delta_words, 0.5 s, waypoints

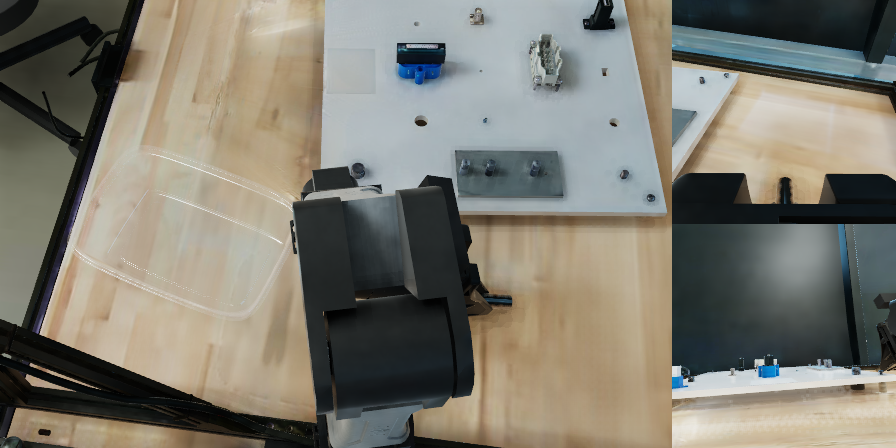R 149 817 360, 93 36 8, 10 -5 -99, 13. Camera 843, 0 87 48, 100 0 0

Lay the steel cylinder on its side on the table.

R right 4 down 8 away 9 tipaway 2 tipright 2 close 13
